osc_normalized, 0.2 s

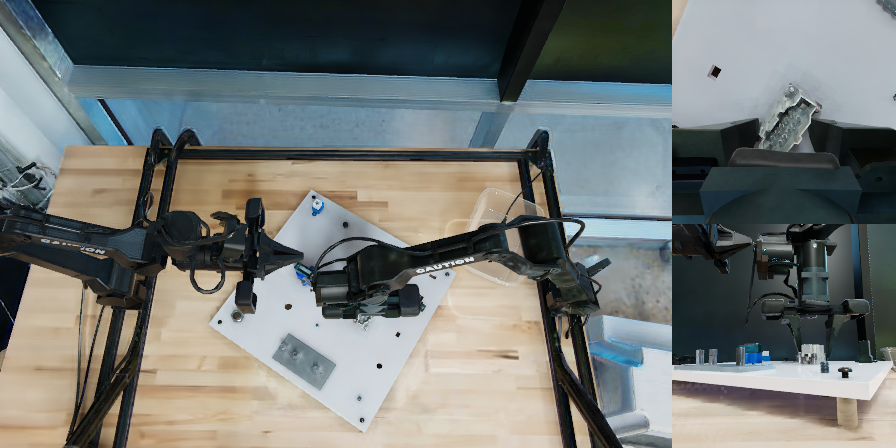R 411 28 52, 0 1 -100, 100 2 0, 44. Camera 473 291 1042, 0 -42 -91, -100 0 0

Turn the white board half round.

[-0.003, -0.013, 0.001, 0.001, -0.007, 0.057, -0.42]
